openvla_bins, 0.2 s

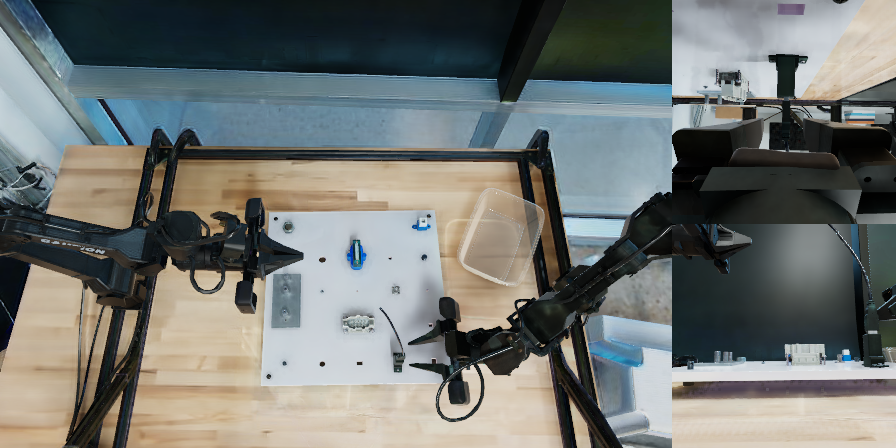R 149 245 926, -90 19 39, 2 91 -41, 35. Camera 1042, 0 -42 -91

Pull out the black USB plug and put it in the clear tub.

122 130 131 128 128 128 109
